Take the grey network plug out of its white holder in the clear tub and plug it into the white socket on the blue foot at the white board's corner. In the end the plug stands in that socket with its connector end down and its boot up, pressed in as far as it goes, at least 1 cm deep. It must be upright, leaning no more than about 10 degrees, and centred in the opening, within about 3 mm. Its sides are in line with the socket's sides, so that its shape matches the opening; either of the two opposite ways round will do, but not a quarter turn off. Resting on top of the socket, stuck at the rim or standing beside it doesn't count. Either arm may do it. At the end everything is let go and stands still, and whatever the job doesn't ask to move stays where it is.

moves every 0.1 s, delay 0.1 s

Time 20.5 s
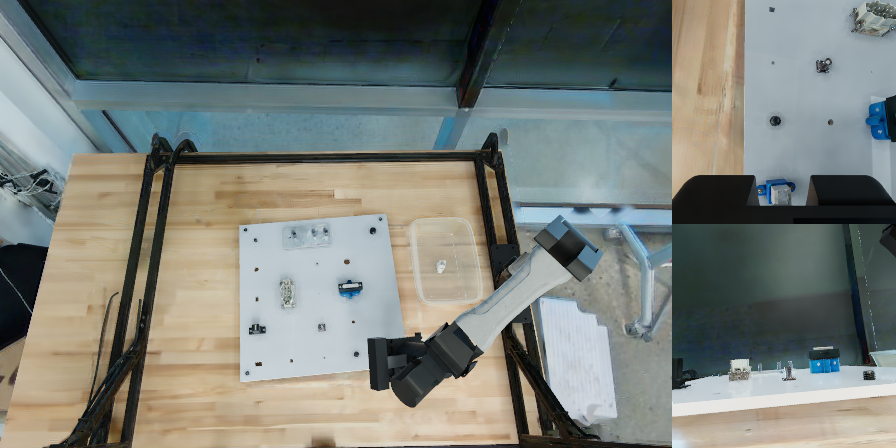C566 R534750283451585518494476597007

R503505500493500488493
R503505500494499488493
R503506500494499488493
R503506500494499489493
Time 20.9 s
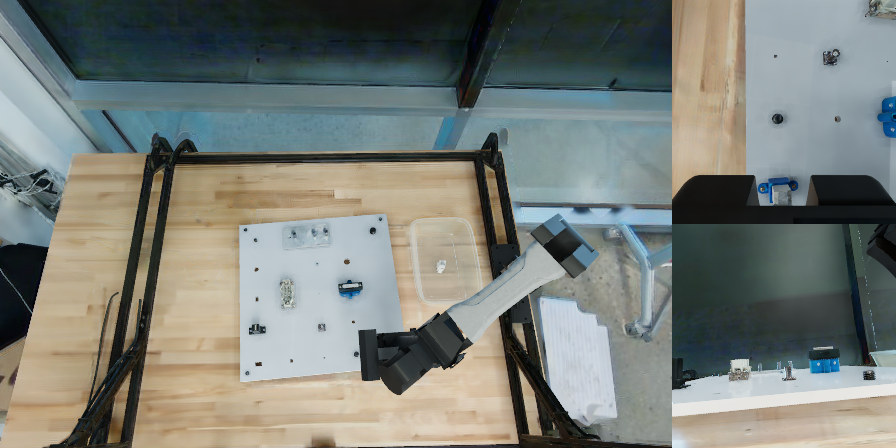C566 R534750284459591511493485599007

R503505500494499489493
R503505500495499489493
R503504500495499489493
R503503499495499490493
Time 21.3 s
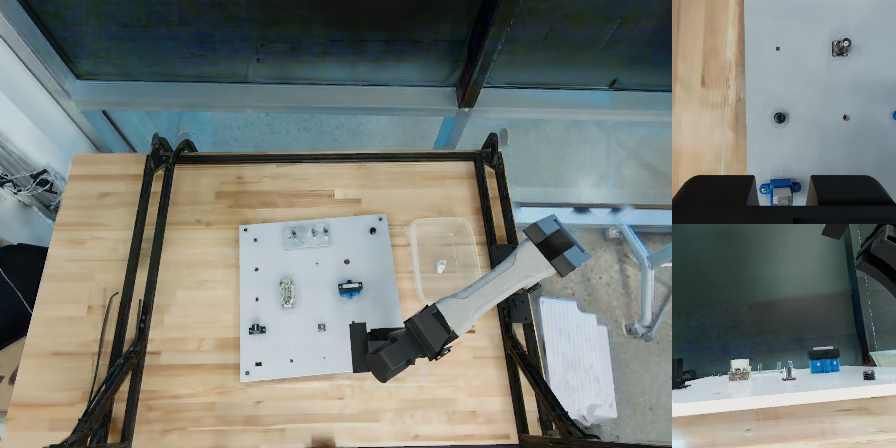C566 R533752284467594505493493599007

R502504500495499490493
R502506499497499492493
R501507499499499494493
R501508499501499497493
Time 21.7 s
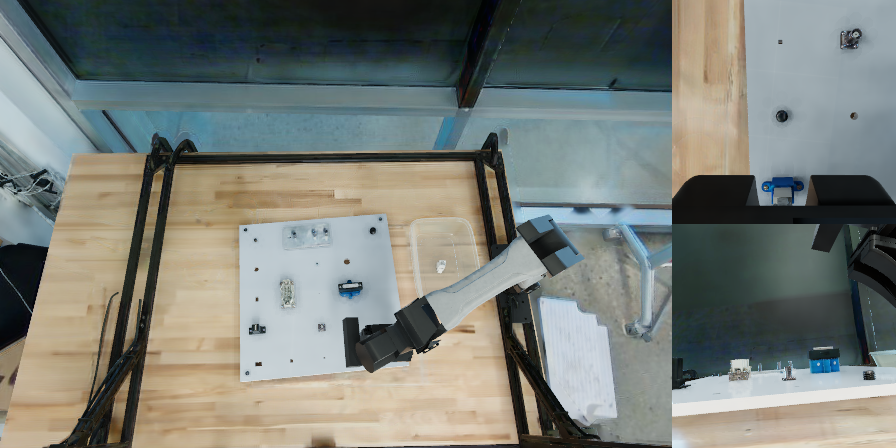C566 R533752284476597498493501600007

R501509499502499497493
R501509499502499498493
R501509499502499498493
R501509499502499498493
R501509499502499498493
R501509499502499498493
R501509499502499498493
R501509499502499498493
R501509499502499498493
R501509499502499498493
R501509499502499498493
R501509499502499498493
R501509499
R501509499502499498493
R501505499502499498493
R500501500502499498493
R500500500502499498514
R500499500502499498509
R500498500501499498509
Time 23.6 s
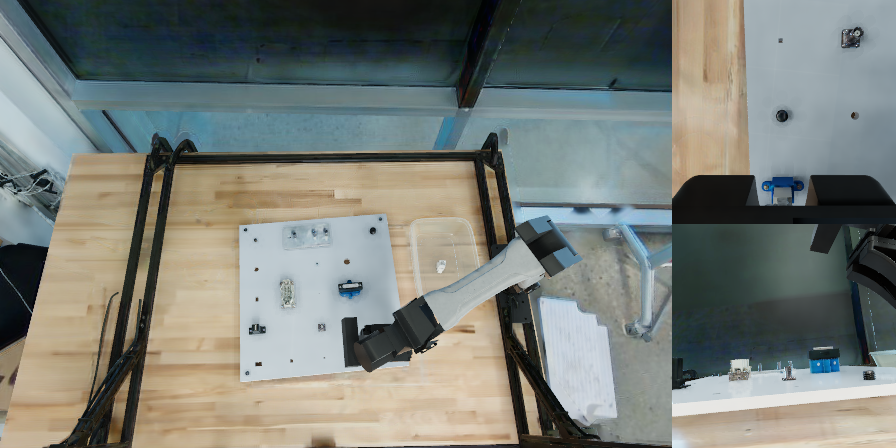C566 R533752284477597497493501600011

R500497502503499499500
R500496502
R500495502
R500495502
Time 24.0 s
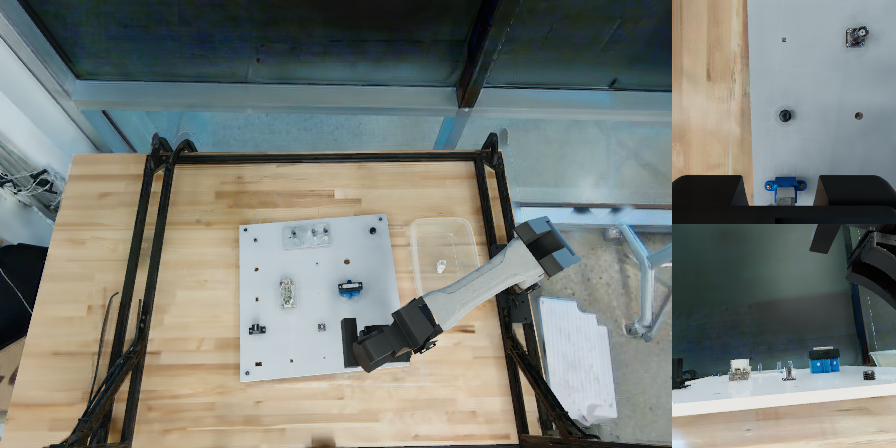C566 R533752283478597496493502600015

R500495502
R500495502
R500495502
R500495502
R500495502
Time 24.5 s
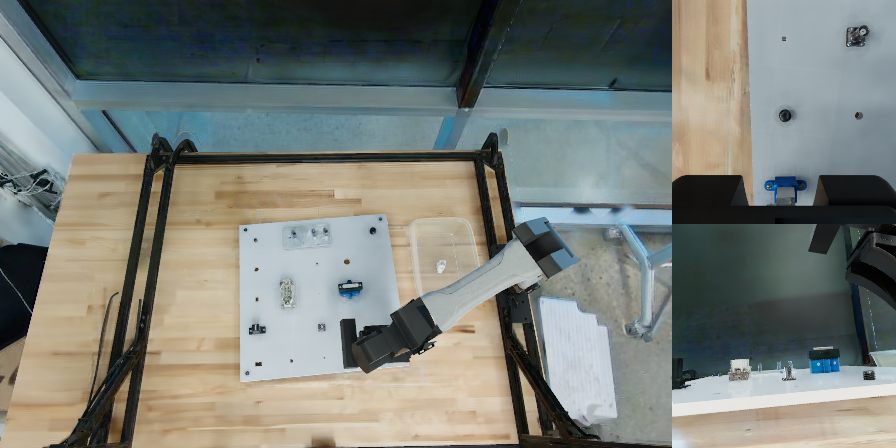C566 R533752283479598497492501600015

R500495502
R501495501
R502496499
R502496496
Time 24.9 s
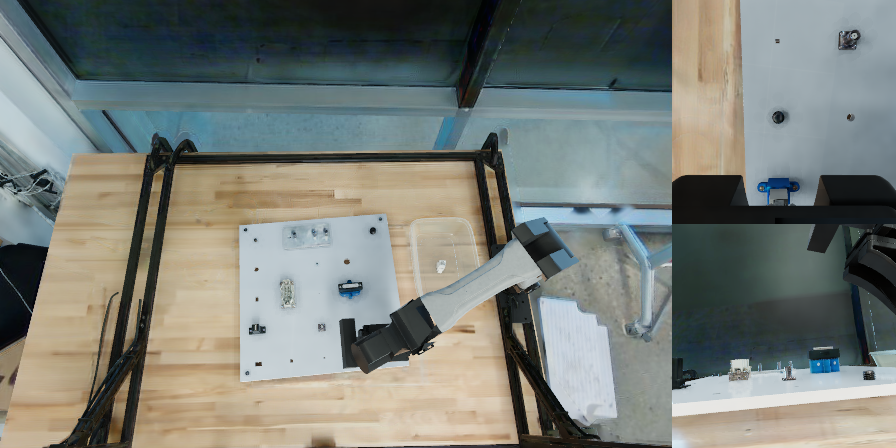C566 R533752285478598500492498600015

R502496496
R501496495
R501497495
R500497495
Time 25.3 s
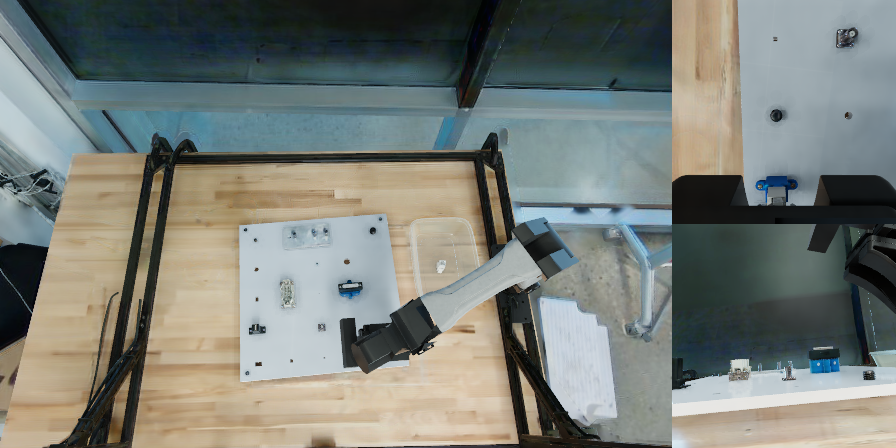C566 R533752285479598501492497600015

R500497496
R500497497
R500497497498500500519
R500496498498500500519
R501491498498500500512
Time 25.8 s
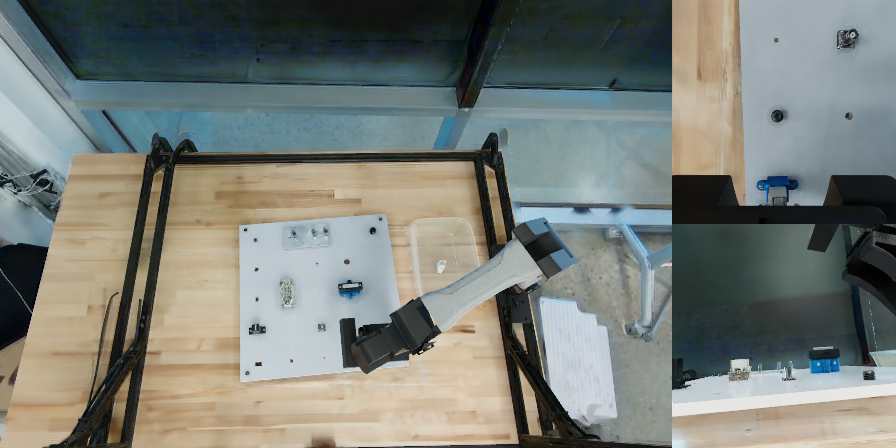C566 R533751285478598500492498600027

R502487499
R504476499
R505467500
R507457501
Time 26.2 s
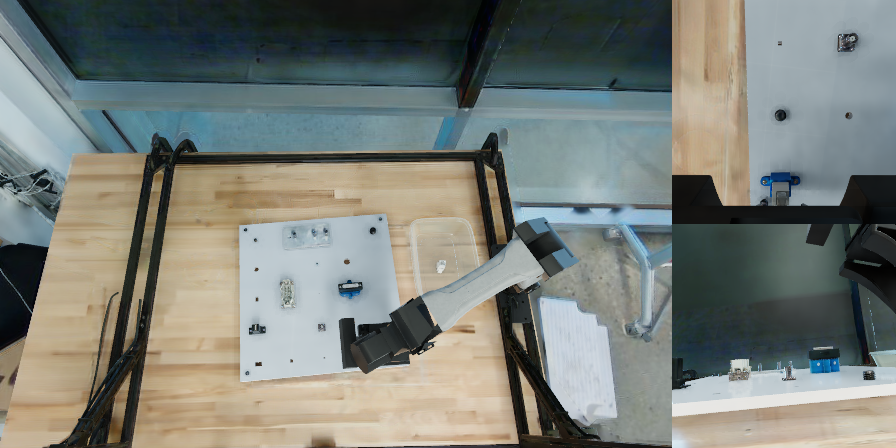C566 R533748284479598500492499600033

R509452502
R512456503
R513463504
R514475504
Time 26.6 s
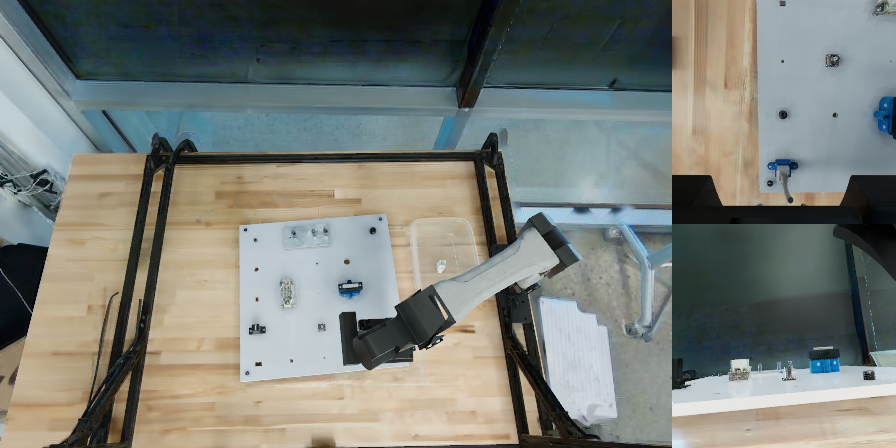C566 R532734284476597498492500600033

R513483503501501497500
R512490502
R509494501
R507495500
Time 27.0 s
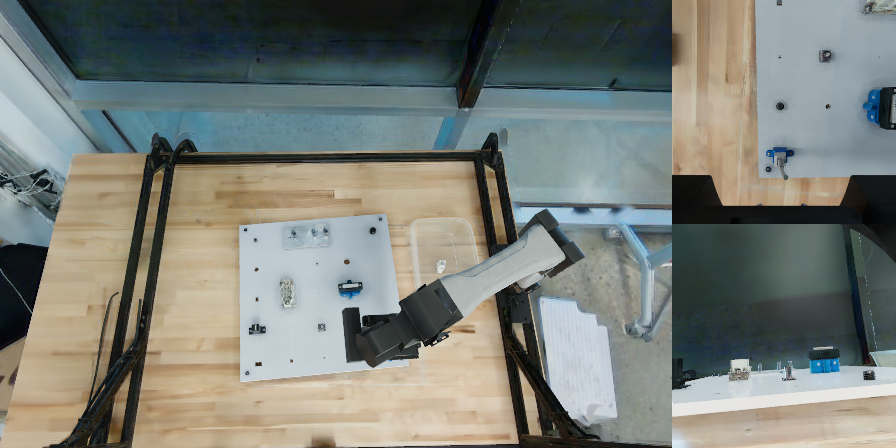C566 R534730285478598499492499600033

R505495499
R504495498
R503495498
R503495498
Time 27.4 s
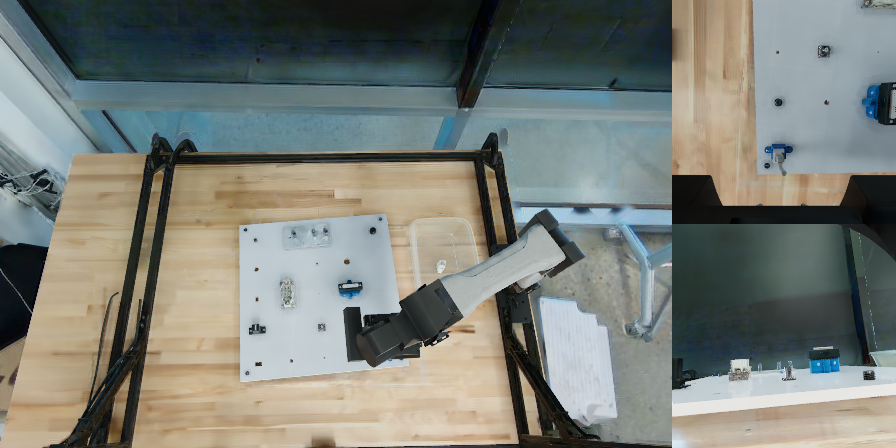C566 R535730285479598500492499600033

R502496499
R501498499
hold
hold
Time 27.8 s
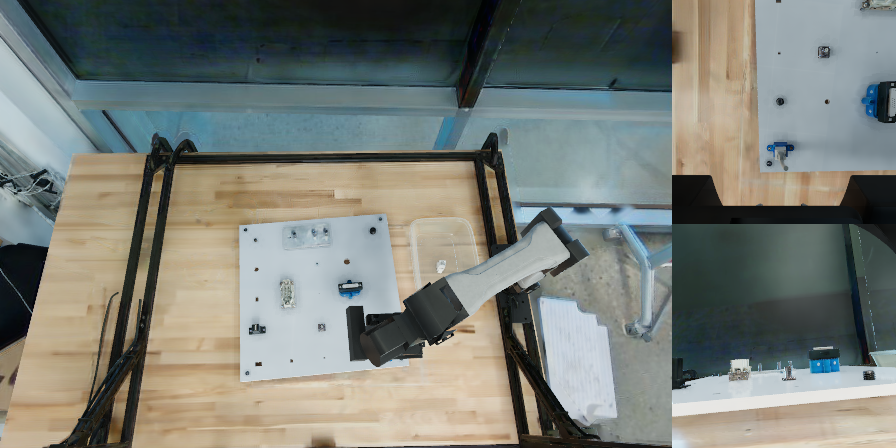C566 R535728285478598499493499600033

hold
hold
hold
hold
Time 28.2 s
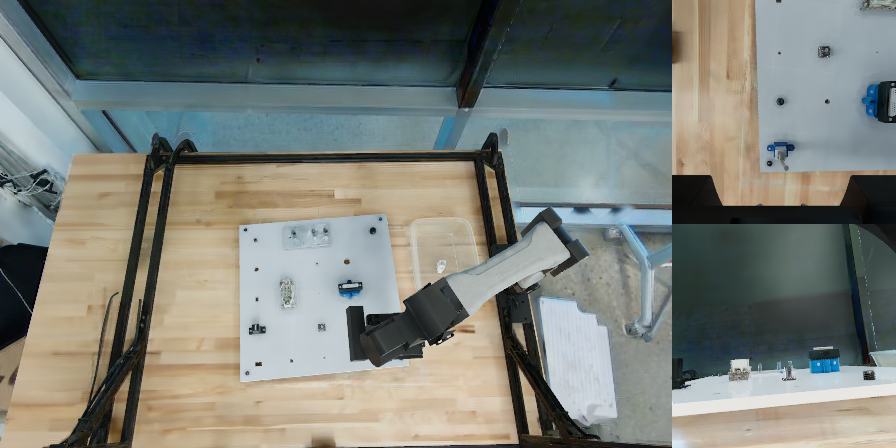C566 R535728285478598499493499600033

hold
hold
hold
hold
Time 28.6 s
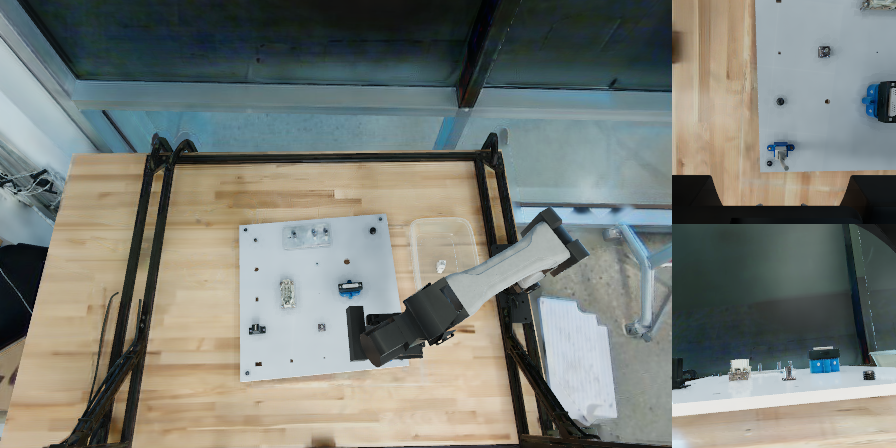C566 R535728285478598499493499600033

hold
hold
hold
hold
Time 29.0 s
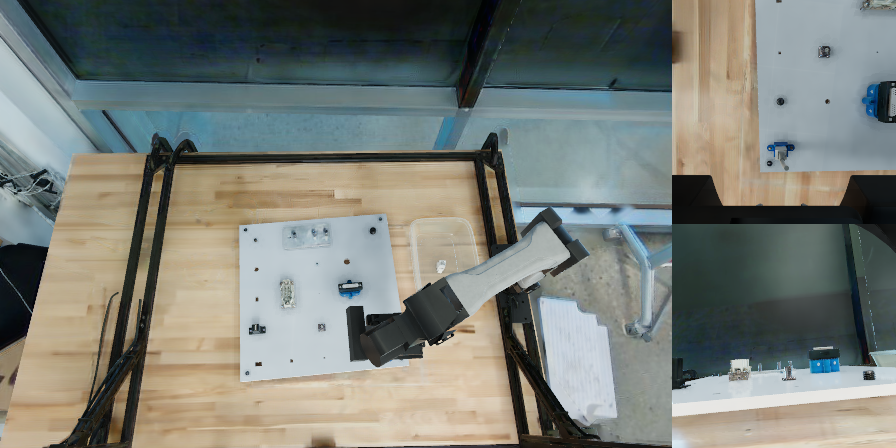C566 R535728285478598499493499600033

done
